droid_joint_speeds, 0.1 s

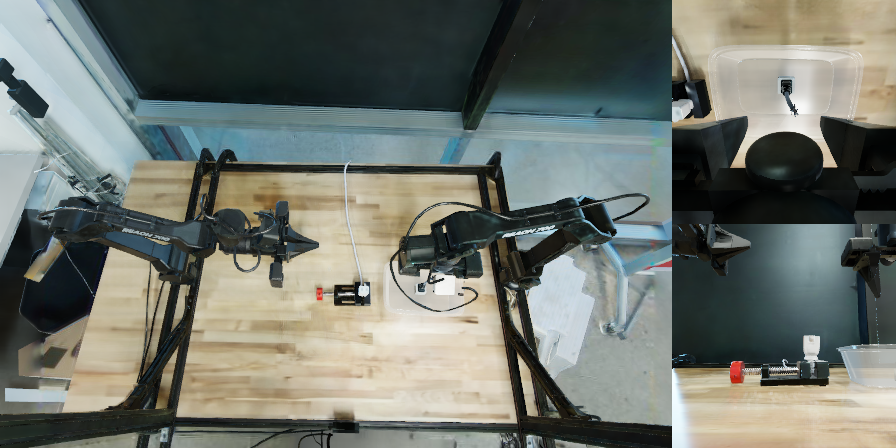R joints 7 87 73 -76 0 -82, 257 28 161, 1 1 -100, -100 2 -1, 69. Camera 488 315 1041, 1 -42 -91, -100 -2 0

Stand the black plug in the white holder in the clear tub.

done
